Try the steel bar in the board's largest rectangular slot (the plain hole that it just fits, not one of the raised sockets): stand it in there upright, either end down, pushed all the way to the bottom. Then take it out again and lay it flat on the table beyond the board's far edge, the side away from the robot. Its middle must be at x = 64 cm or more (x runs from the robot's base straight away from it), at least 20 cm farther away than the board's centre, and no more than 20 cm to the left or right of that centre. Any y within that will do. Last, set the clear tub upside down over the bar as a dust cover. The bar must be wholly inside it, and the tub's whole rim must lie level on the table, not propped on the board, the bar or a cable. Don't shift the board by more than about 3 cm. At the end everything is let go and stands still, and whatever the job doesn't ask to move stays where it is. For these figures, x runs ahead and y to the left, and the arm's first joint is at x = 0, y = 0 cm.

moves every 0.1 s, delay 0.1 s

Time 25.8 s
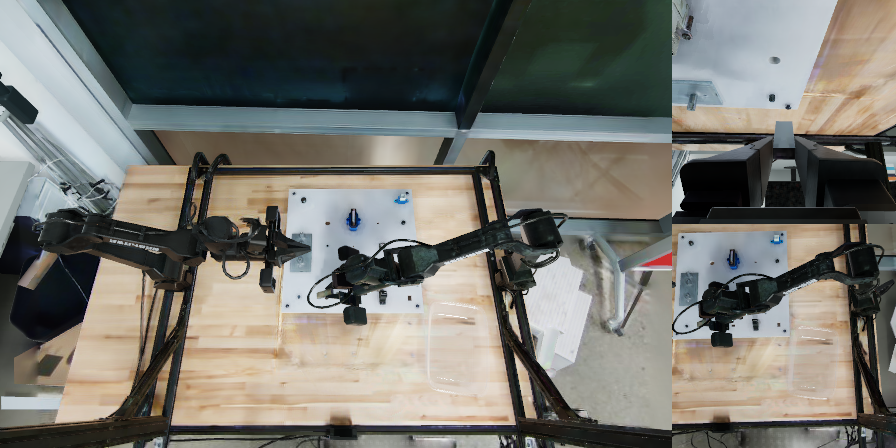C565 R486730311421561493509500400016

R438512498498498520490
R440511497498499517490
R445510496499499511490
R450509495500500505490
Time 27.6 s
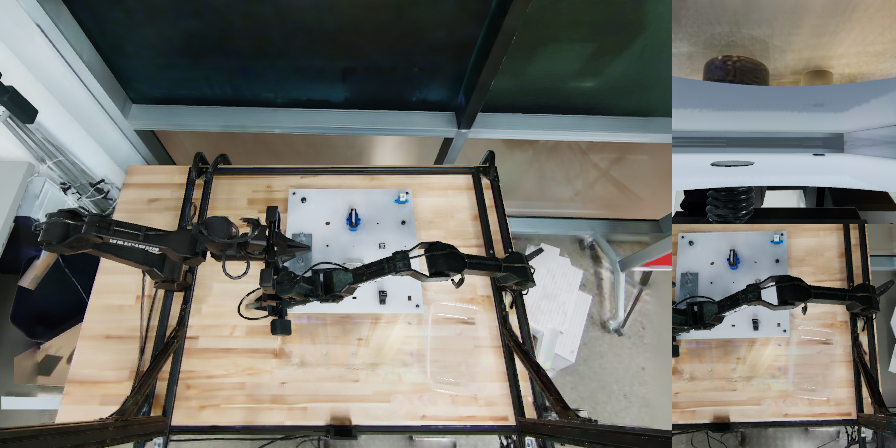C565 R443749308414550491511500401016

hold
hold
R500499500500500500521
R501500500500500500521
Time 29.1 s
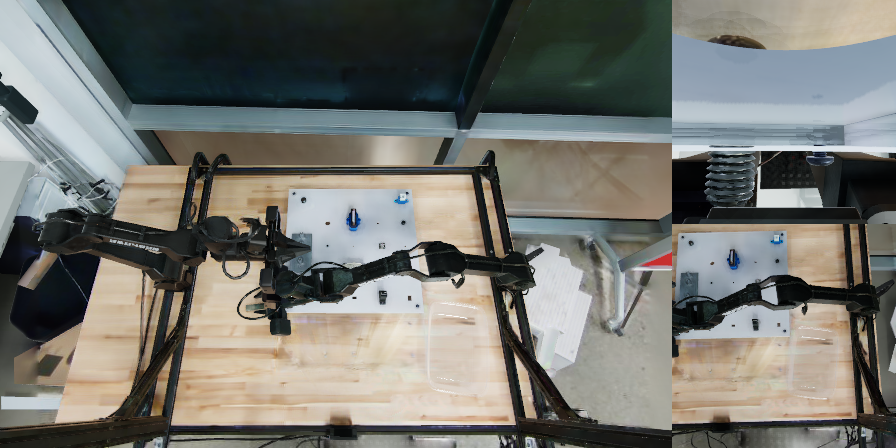C565 R445747308412546491511500401036

R533473504499500508500
R546473505499500505500
R558478504500499499500
R563481502501498495500
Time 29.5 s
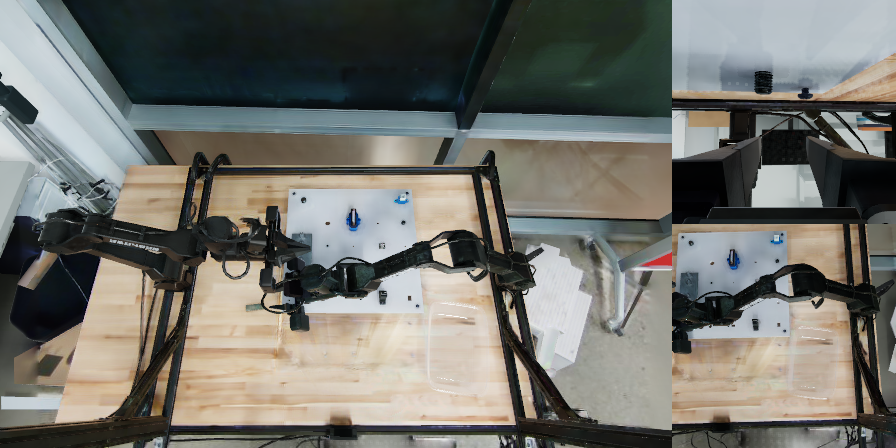C565 R464736310410543490511500401036

R565482492502496488500
R565484484503494483500
R565484477504493481500
R565485477504493480500
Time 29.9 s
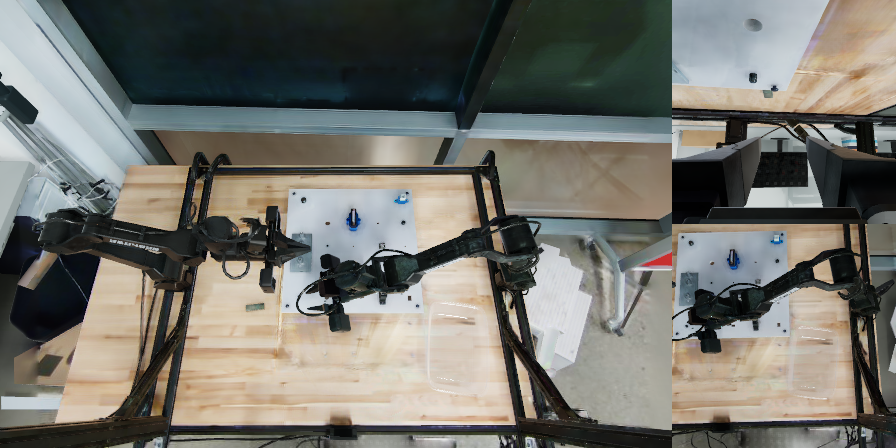C565 R489728302423562485519500402036

R559490480506488480500
R552494482507483481500
R545499485509478482500
R541501486510475482500
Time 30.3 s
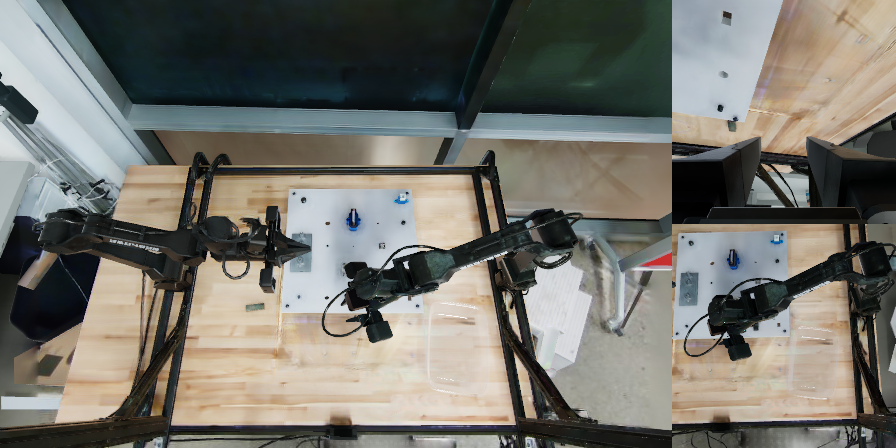C565 R507726296444580477539501408036

R539502487510474482500
R540502487510473482500
R540502486510473482500
R539503487510473481500
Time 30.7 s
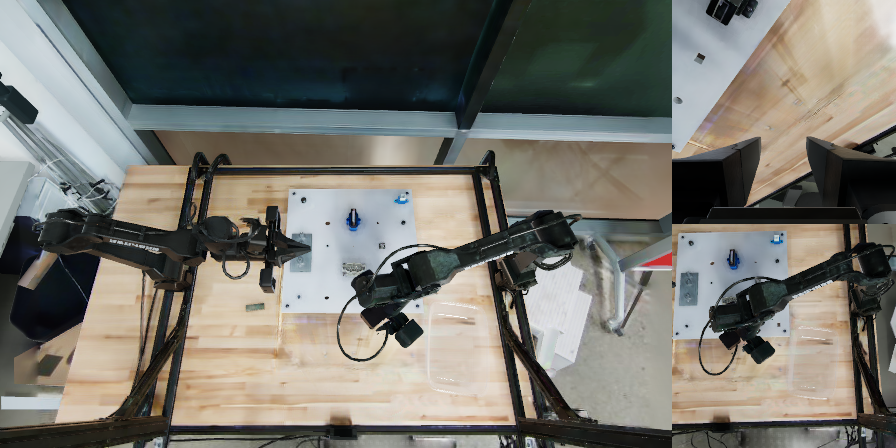C565 R525726290481595474573496432036

R539503488510474481500
R540503488510473482500
R540503488510473482500
R539502488510473482500
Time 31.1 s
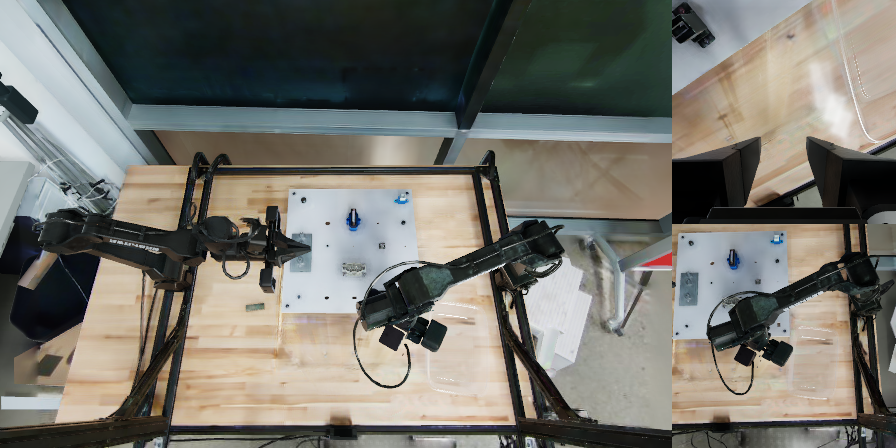C565 R541727284515598485590480461036

R524501493506484489500
R508500498502495496500
hold
hold
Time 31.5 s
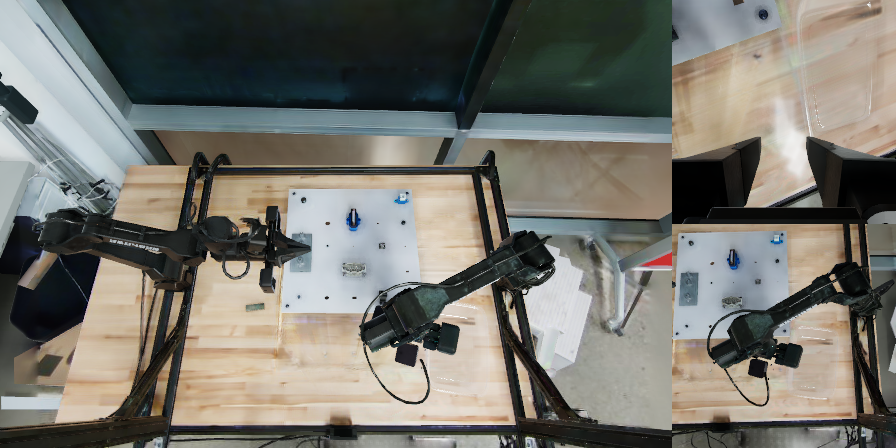C565 R545727283523597490592475469036

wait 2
R510508486500492496500
R520516471500484492500
R522524472501485492500
R518526480500489494500
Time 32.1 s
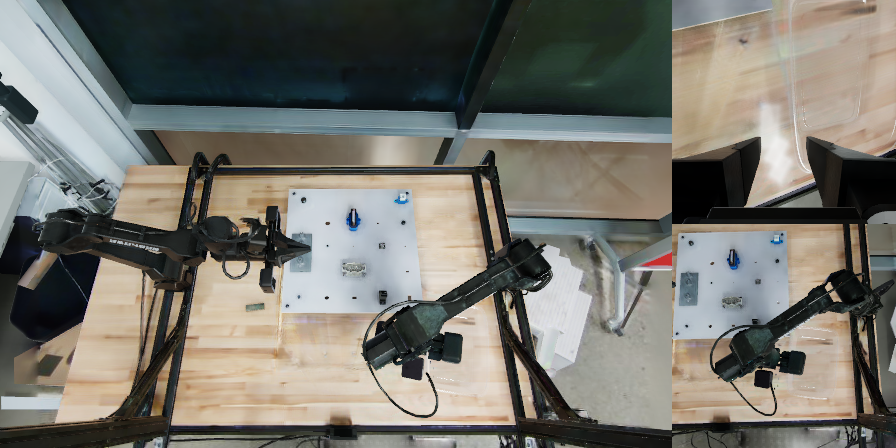C565 R551732275532595494593468484036

R513526491500495497500
R509525496
R507522499
R506519499
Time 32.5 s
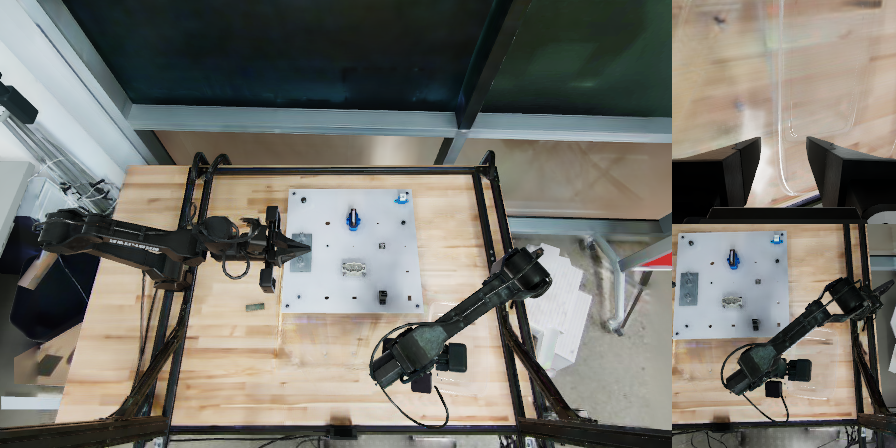C565 R555743273533594495593466488036

R504510500
R501503499
hold
hold
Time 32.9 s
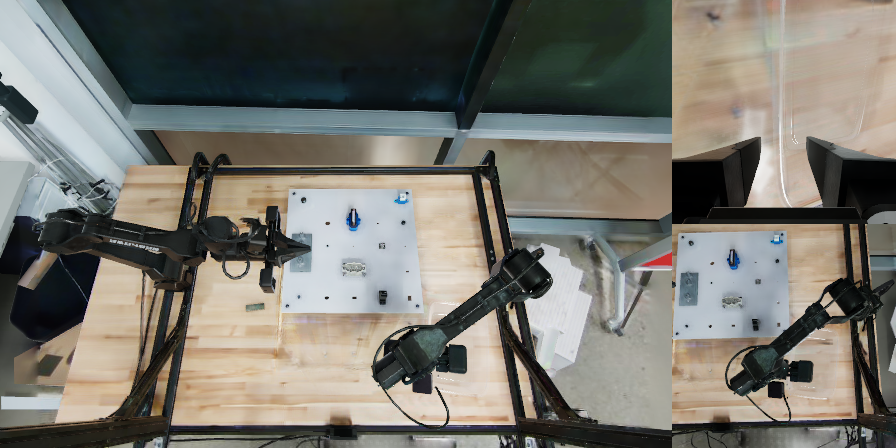C565 R556745272533594495593466488036

hold
hold
hold
R501500500500500500464
R501500500500500500464
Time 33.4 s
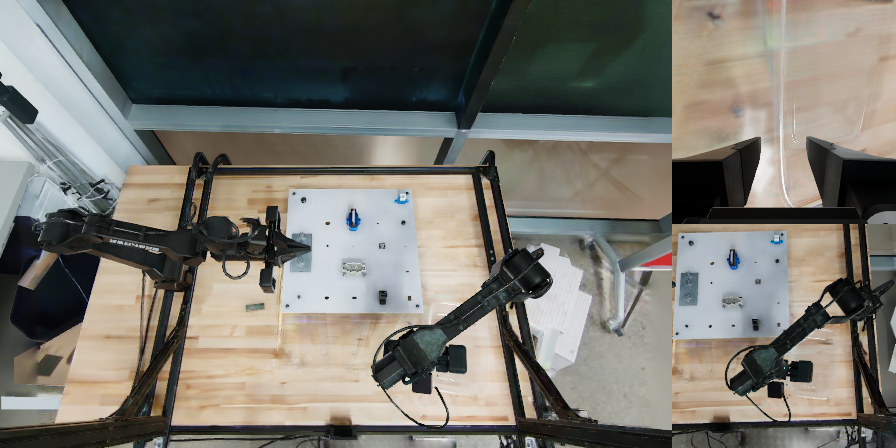C565 R556745272533594495593466488015

R500500500500500500477
R500500500500500500494
R500500500500500500494
R500500500500500500494
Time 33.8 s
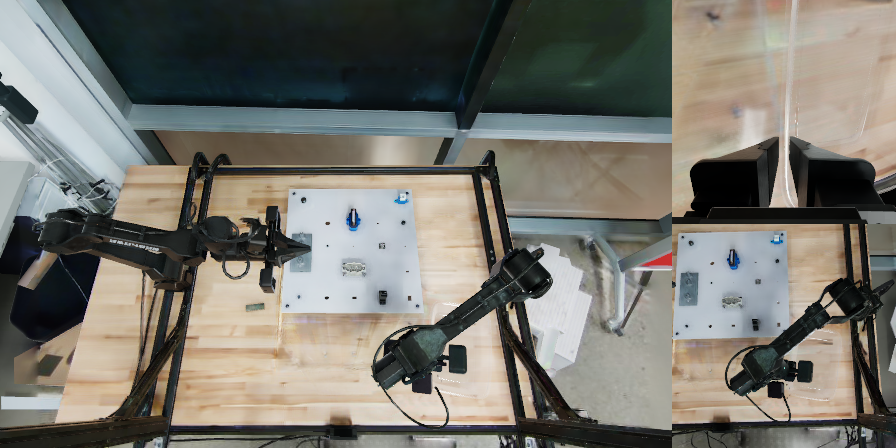C565 R556744272533594495593466488007

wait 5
R500485500
R499468499
R494456497500500504494
R490454497501500508494
R480448497501499517494
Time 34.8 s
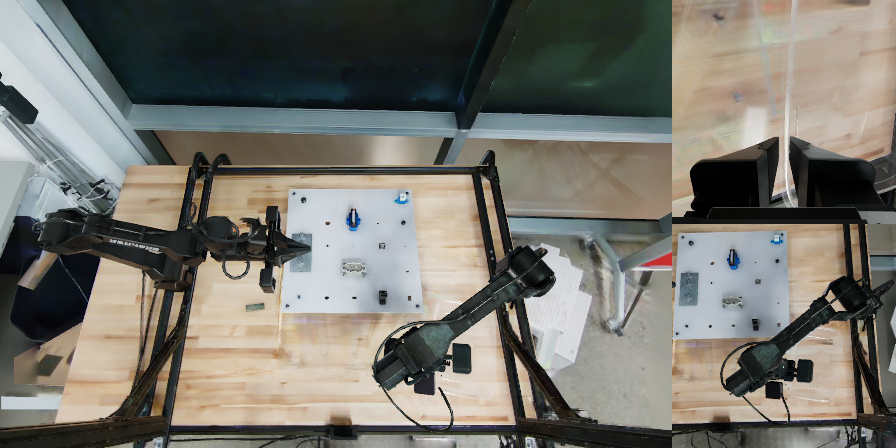C565 R552728271526596496596474488007

R474444497502498523494
R472451501502498527494
R474461507502498527494
R473471511501497527494
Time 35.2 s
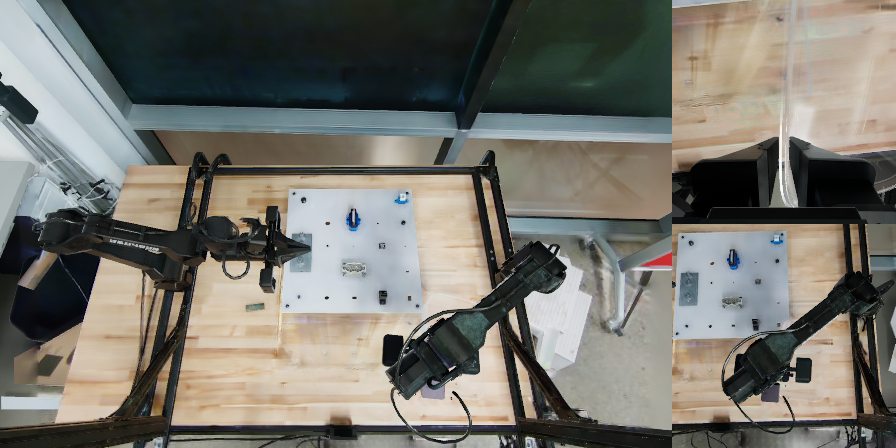C565 R543712271495600499599505491007

R473476513501497528494
R475477514501496528494
R476477515501497528494
R474478514501497528494
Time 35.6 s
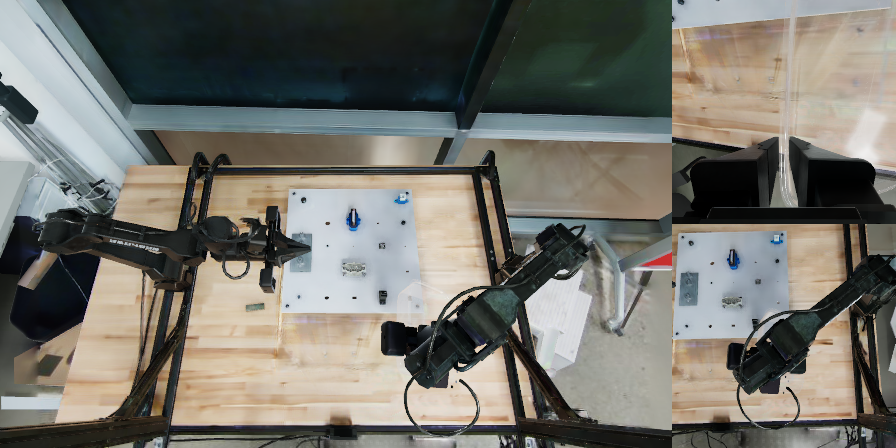C565 R532702277458591499591542497007

R472479514501497527494
R466486513501497527494
R460492513500497528494
R454498513499497528494
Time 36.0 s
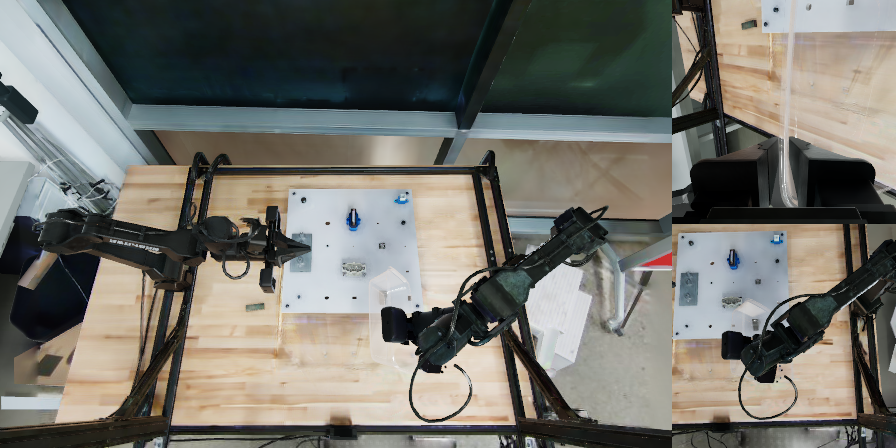C565 R519697282427569497569573502007

R451501514498497528494
R451503514498497528494
R451503512498497527494
R450503511499497527494
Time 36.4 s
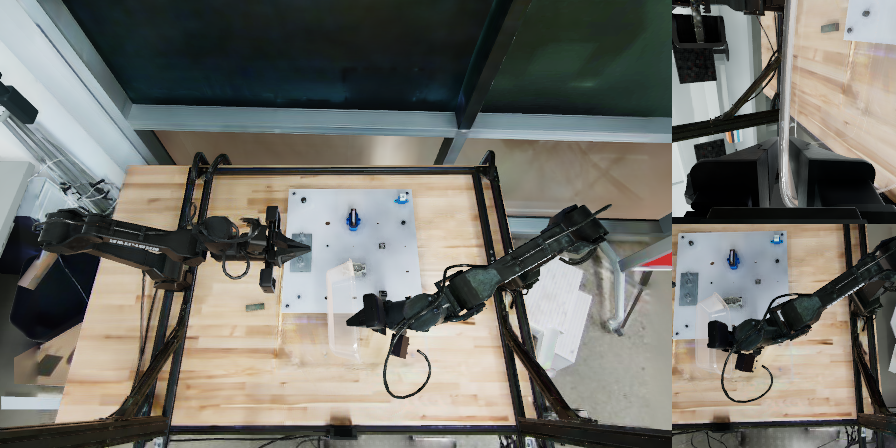C565 R496698288405531492531595502007

R450504511499497526494
R446504505499498520494
R442505499499499513494
R438501493498499509494
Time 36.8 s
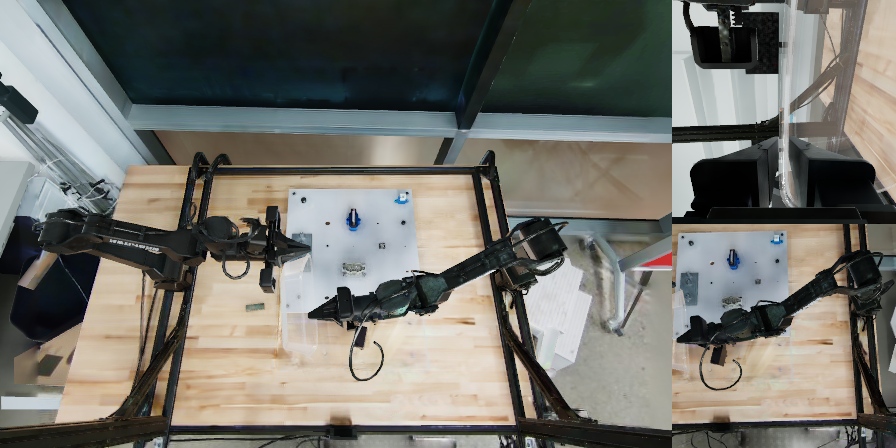C565 R477701290401509489509600501007

R436504492499500507494
R440506492500500505494
R445508492500500504494
R453511494
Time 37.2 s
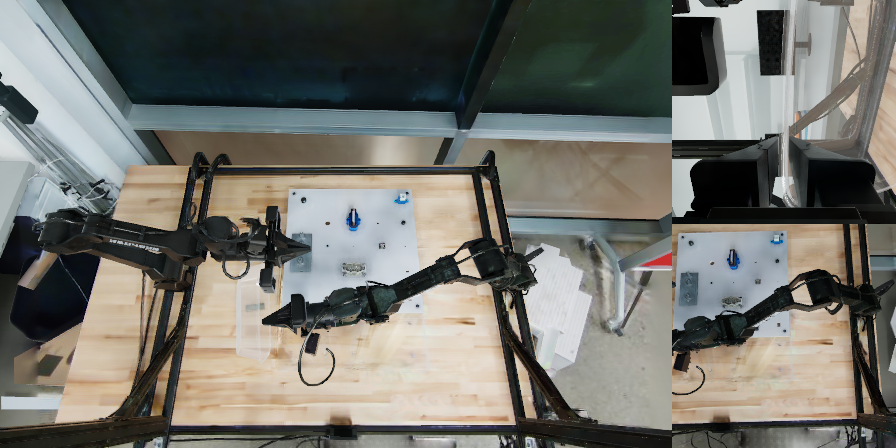C565 R450705287401501488501600500007

R461513494
R468514495
R472514496
R480515497
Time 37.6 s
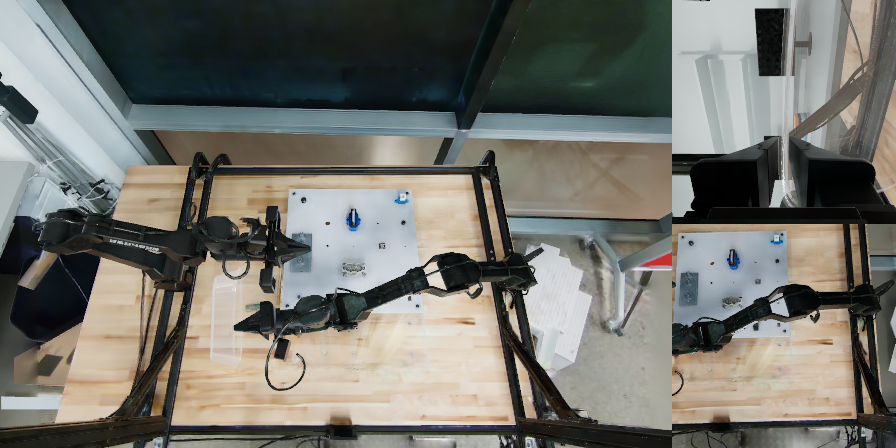C565 R439711286401501488501600500007

R485515499
R490514499
R492515499
R496510499
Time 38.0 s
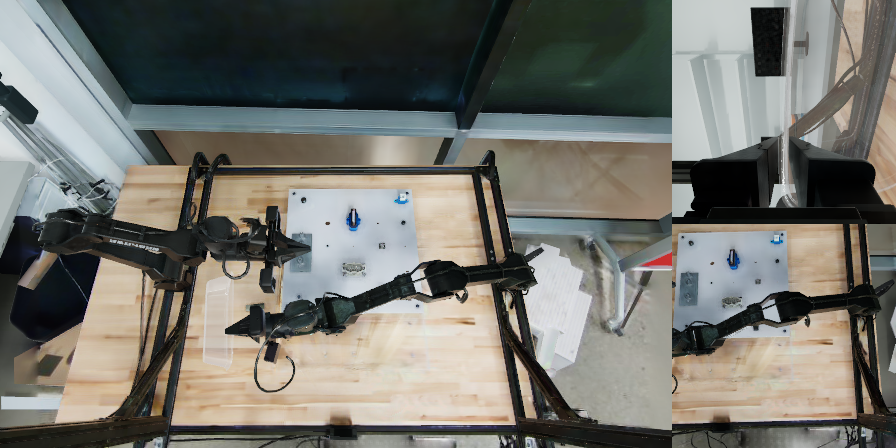C565 R434718285401501488501600500007

R498503500
hold
hold
hold
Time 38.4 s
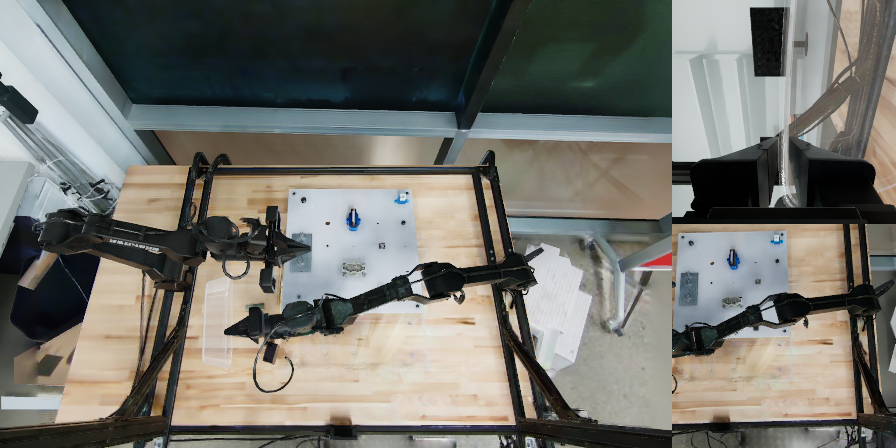C565 R434718285401501488501600501007

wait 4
R506503500500500498508
R512507502501500496500
R515509502501500495500
R515511502501500495500
R515511502501500494500
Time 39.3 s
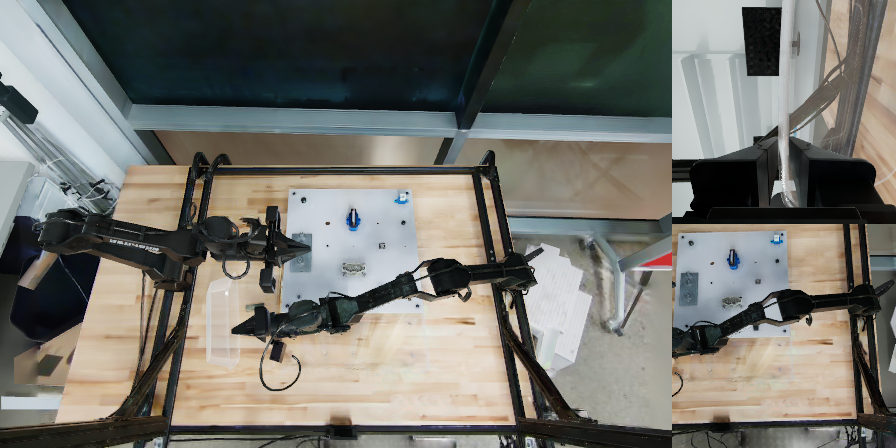C565 R440721286401507488507600502008

R514511502501500493500
R514512502501500492500
R513511502501500493500
R509510500500500495508
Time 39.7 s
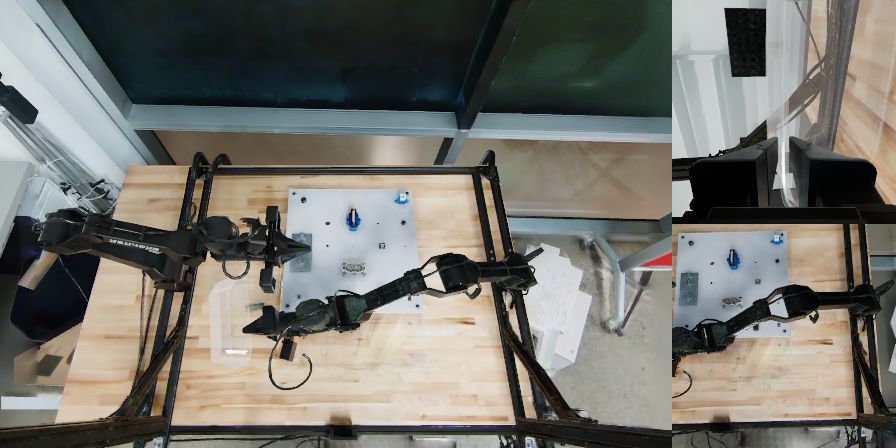C565 R445723287402515488514599503009

R505510500501500494500
R503512500501500493500
R502510500501500494500
R499510500501500496508
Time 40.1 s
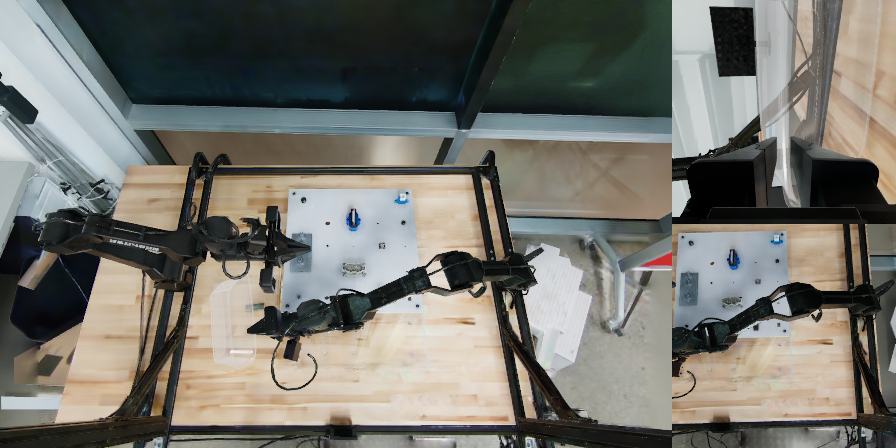C565 R446724287403520488520598503010

R497510500501500496500
R496509499500500496500
R495511500501500495500
R495510499501500495500
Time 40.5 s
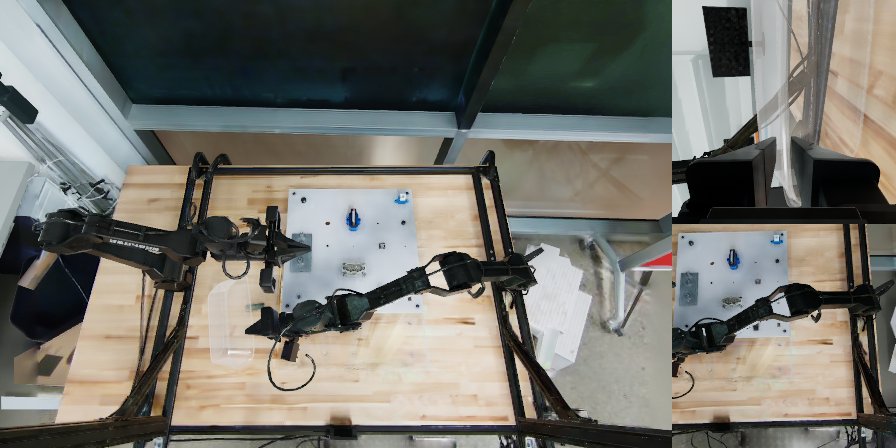C565 R444725287404524488523597503011

R497511500501500496500
R499508499501500498508
R500509500
R500507501
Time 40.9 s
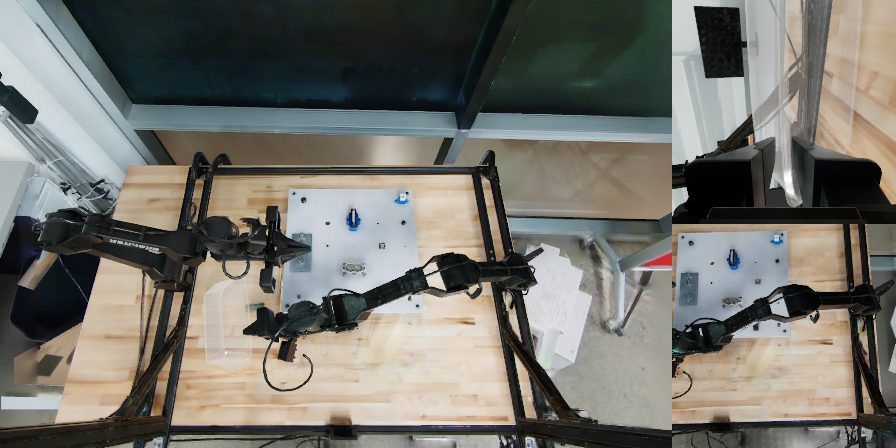C565 R443726287404526489525597503013

R501507501
R501506500
R501505500
R500502499500500499508
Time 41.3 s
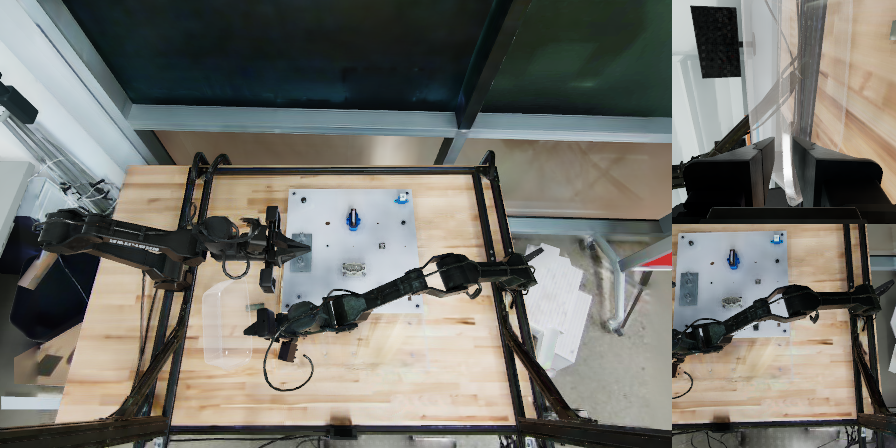C565 R444728287404527489526596504013

hold
hold
hold
hold
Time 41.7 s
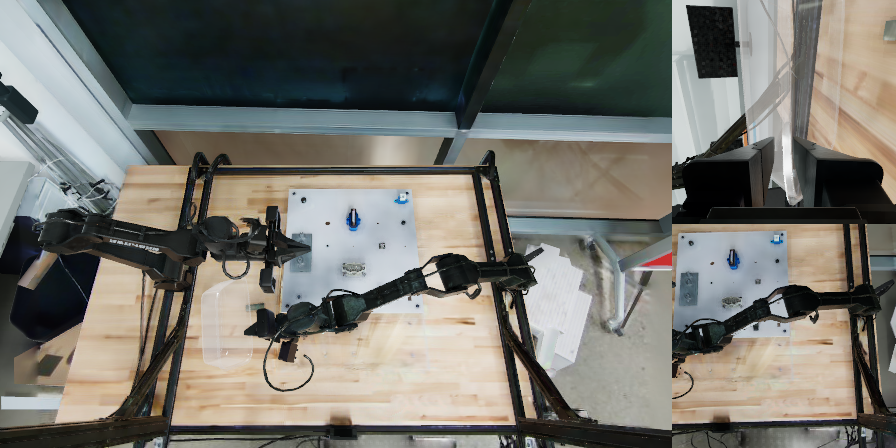C565 R444729287405528489528596504014

hold
R500500500500500499540
R501500501500500498540
R501499500500500498540
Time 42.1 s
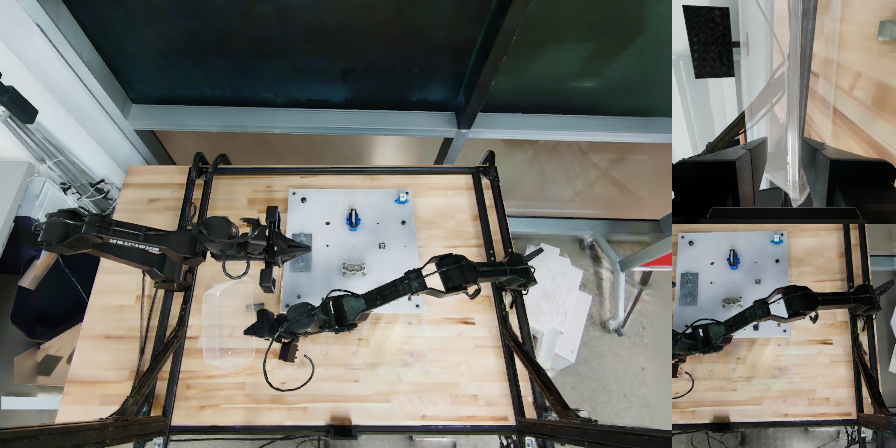C565 R444731287406531489531595505051

R500497500500500498535
R500497500500500498523
R501497500500500498510
R501497500501500498500
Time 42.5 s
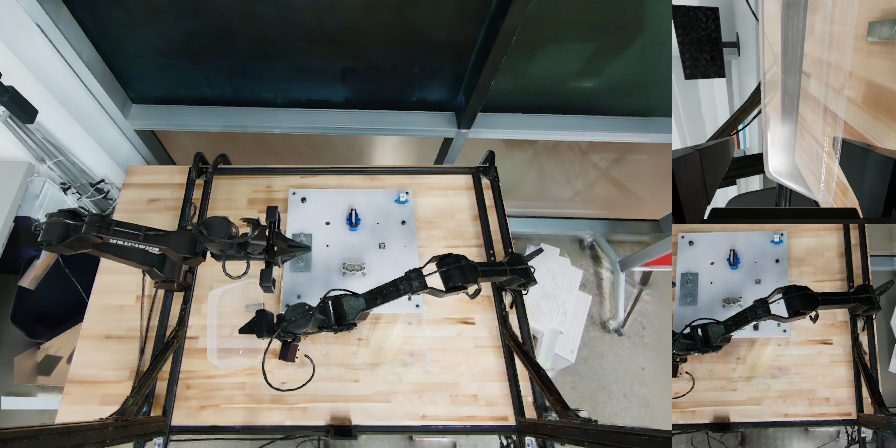C565 R444731287407534489534594505079

R500497499501500498500
R501501499500500496500
R501505501500500495500
R503512501501500492500
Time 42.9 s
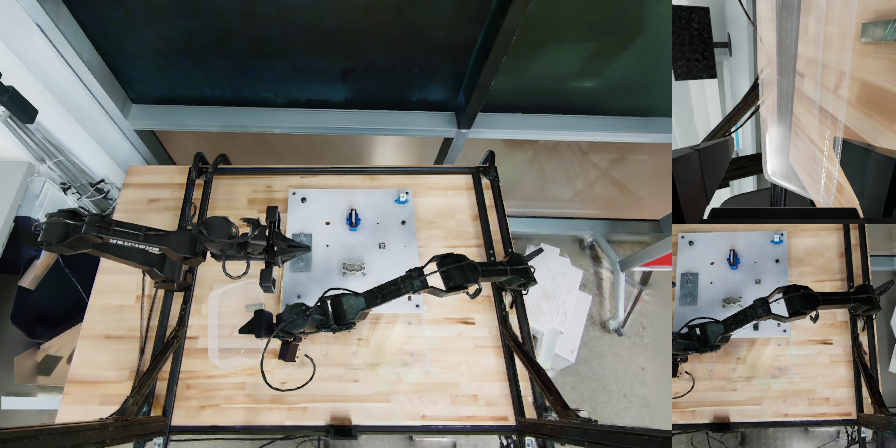C565 R445733287409541490541591505079

R503517501502500490500
R502510500501500493500
R503508500500500496500
R503508500500499497500
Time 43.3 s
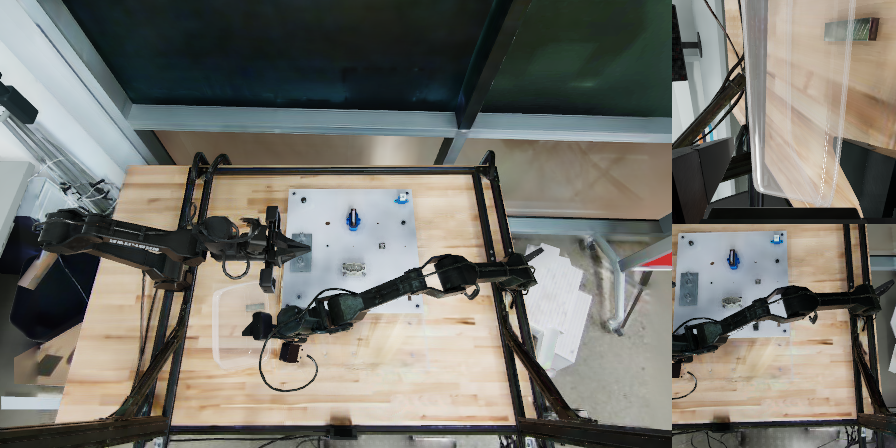C565 R447739287414550490549587506079

R504510501501500496500
R503504500
R502502501
R502503500500500499500
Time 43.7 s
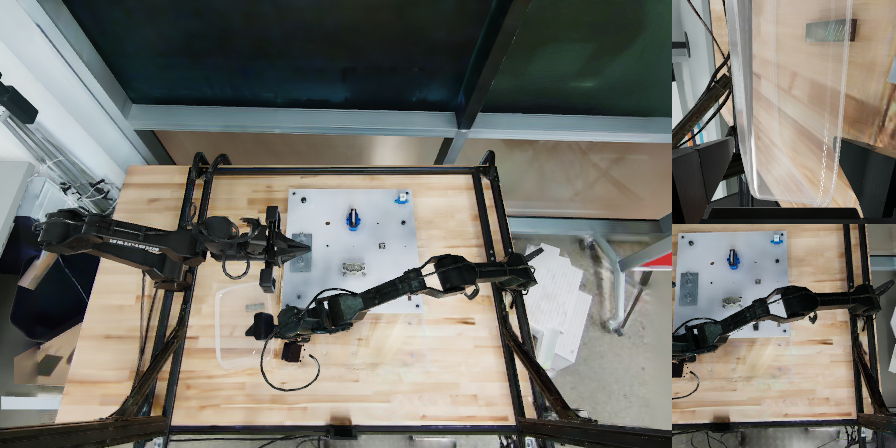C565 R448742287416553490552585507080

R502502499
R502502501500500499500
R502502500
R502501501500500499500
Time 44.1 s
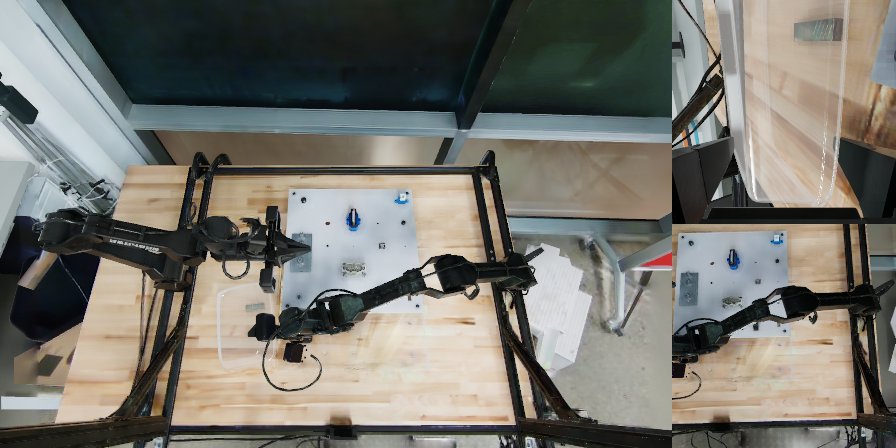C565 R449744288417555491554584507080

R502501500
R500498500
R499497500
R499496500
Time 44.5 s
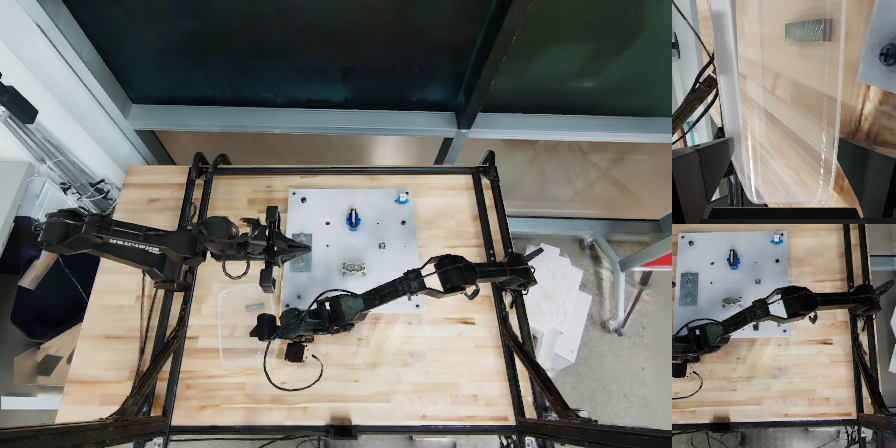C565 R450745288417555491555583507080

R499497500
R500497500
R500497500
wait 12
R511502502
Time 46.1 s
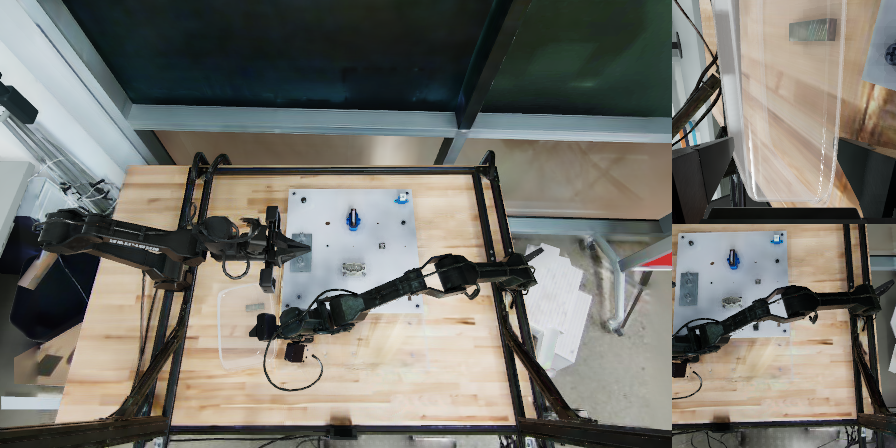C565 R450744288417555490555583507080

R522502502
R531502503
R535500505
R527500504
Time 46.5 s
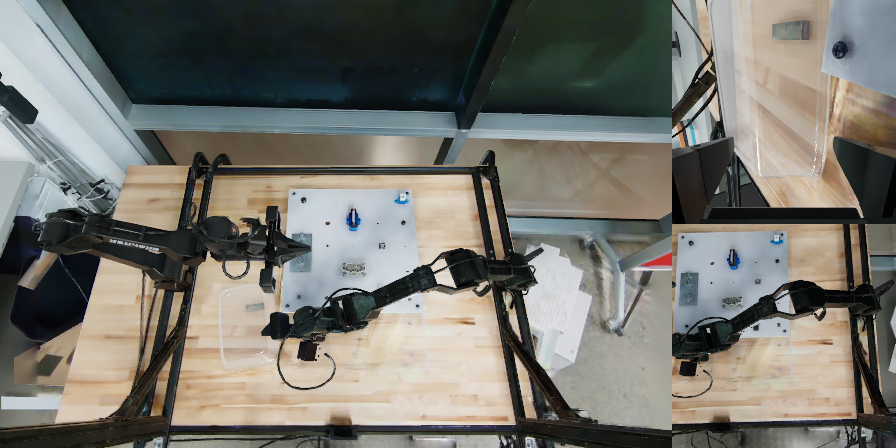C565 R461744289417555490555583507080

R530486505499500504500
R538470506499500509500
R545463507499500511500
R545463507499500511500
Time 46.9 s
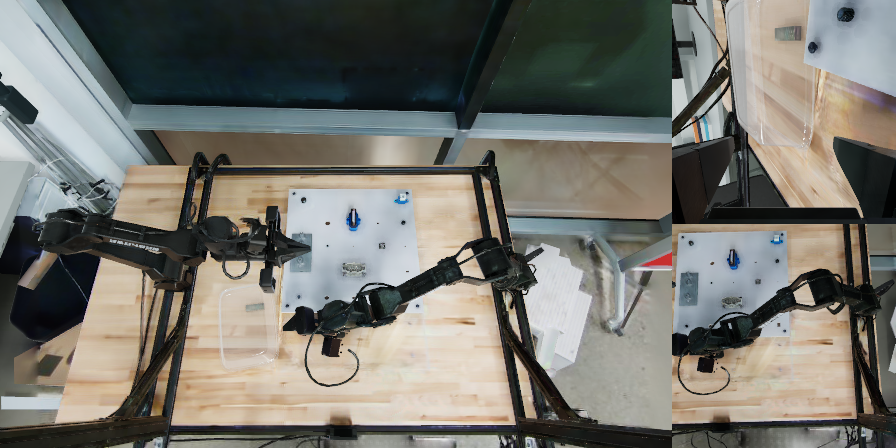C565 R477732291411545489545589506080

R527478504499500506500
R508493501
hold
hold
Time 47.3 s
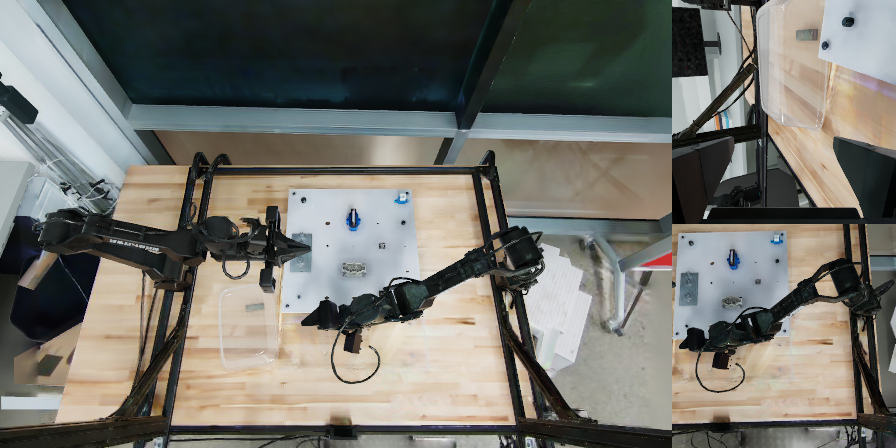C565 R482728291410542489541591506080

hold
hold
hold
hold
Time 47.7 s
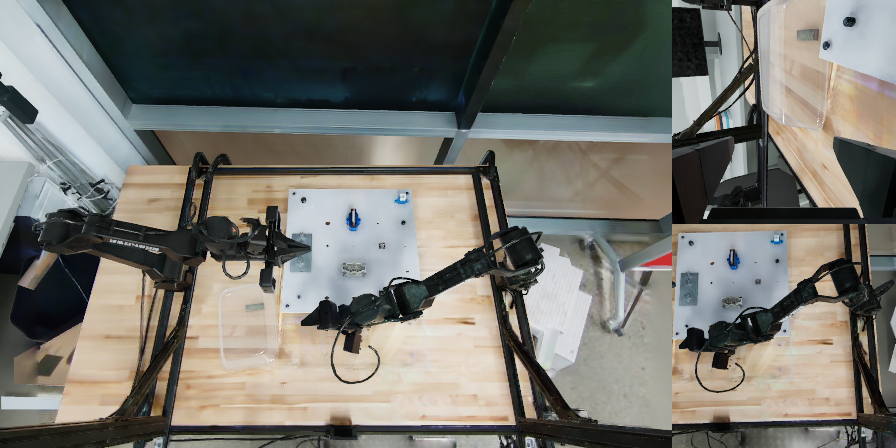C565 R482728291410542489541591505080

hold
hold
hold
hold
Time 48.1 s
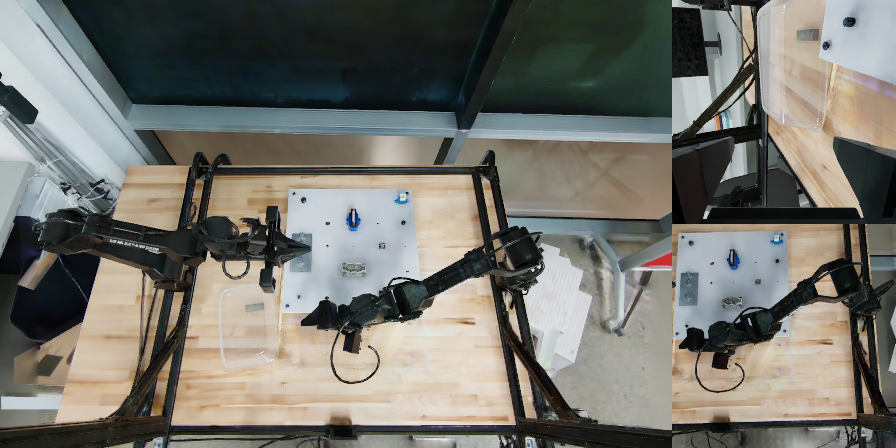C565 R482728291410542489541591505080

hold
hold
hold
hold
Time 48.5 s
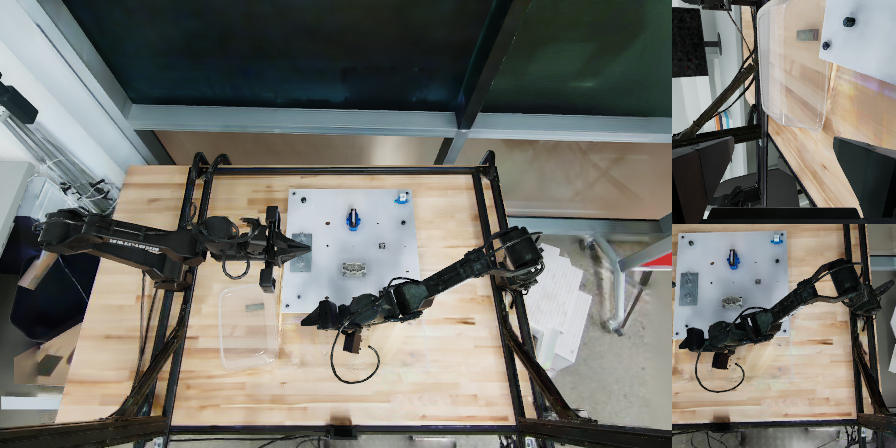C565 R482728291410542489541591505080

done
